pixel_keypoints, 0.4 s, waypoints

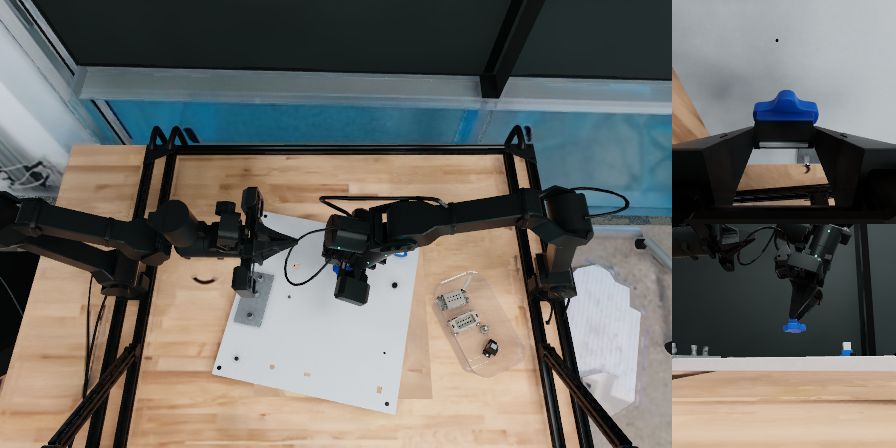R 19 84 959, -39 32 87, -21 89 -42, 47. Camera 1024, 0 -42 -91

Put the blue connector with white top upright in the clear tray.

R539538492515543490511580496
